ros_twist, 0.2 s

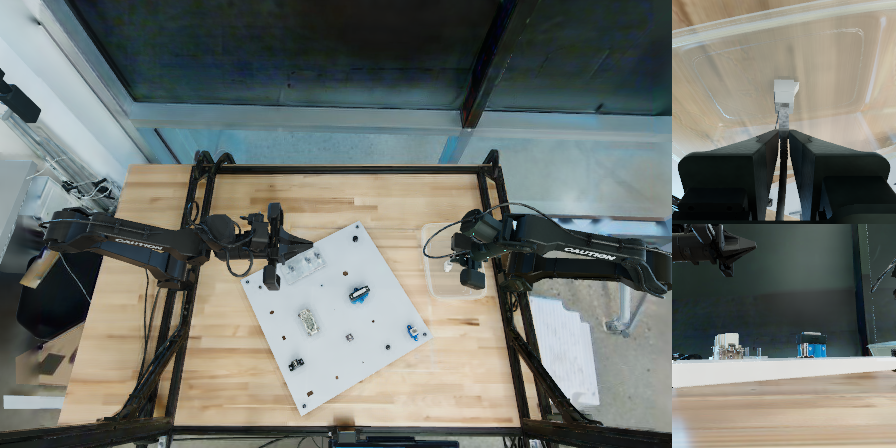R 165 -45 71, 42 -6 -91, 15 99 1, 8. Camera 478 300 1034, 1 -42 -91, -100 -1 0

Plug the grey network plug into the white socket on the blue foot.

twist: {linear: {x: 0.002, y: 0.006, z: 0.045}, angular: {x: 0.00, y: 0.01, z: 0.01}}
gripper: {position: 0.000}
